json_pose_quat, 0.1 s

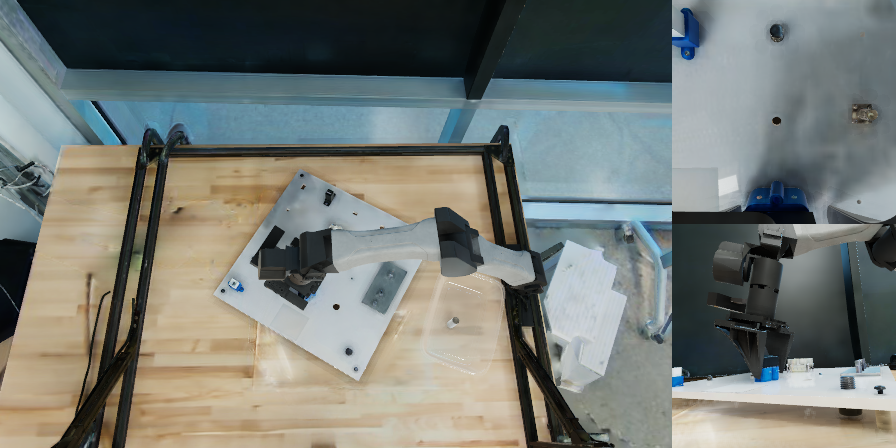R 493 12 49, 22 -16 -96, -51 -86 3, 74. Camera 453 292 1071, -2 -39 -92, -100 1 1
{"arm": {"position": [0.493, 0.012, 0.049], "rotation": [0.050, 0.955, -0.261, 0.129], "gripper": 0.074}}

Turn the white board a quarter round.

{"arm": {"position": [0.500, 0.014, 0.051], "rotation": [0.042, 0.955, -0.258, 0.142]}}
